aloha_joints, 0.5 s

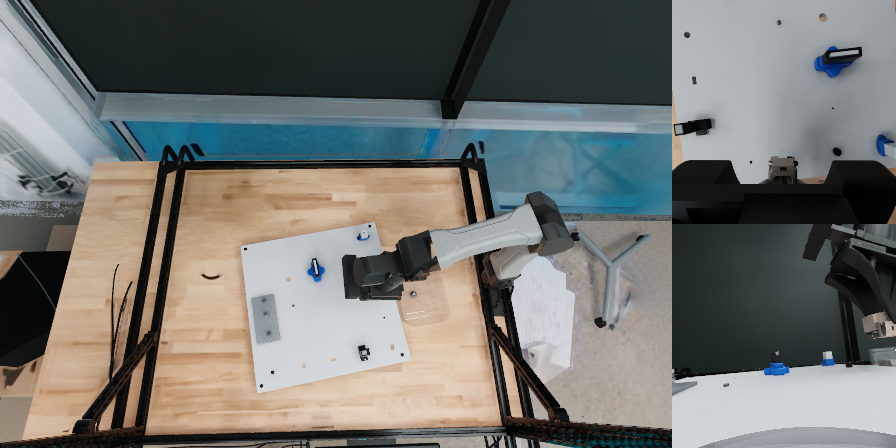R joints 10 93 73 -53 2 6, 309 52 104, 29 1 -96, 7 -100 1, 30. Camera 451 302 1063, -2 -41 -91, -100 1 2
[0.171, 1.626, 1.277, -0.929, 0.035, 0.097, 0.41]

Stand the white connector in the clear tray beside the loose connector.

[0.061, 1.336, 1.036, -0.924, -0.011, 0.026, 0.26]
